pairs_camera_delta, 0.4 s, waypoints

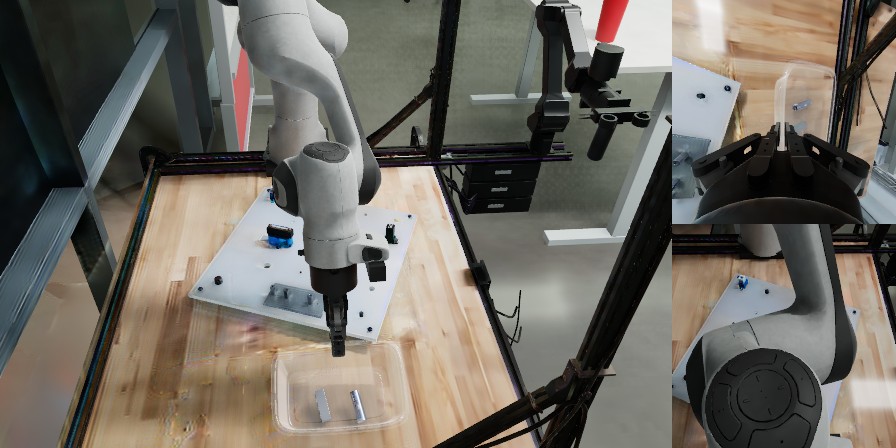R 3 199 948, 5 94 35, 6 34 -94, 8. Camera 845, 0 -78 -63

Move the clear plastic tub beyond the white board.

position x=-16 y=+3 z=-15 rotation rx=-1.1 ry=-1.0 rz=+1.1 grip=-8
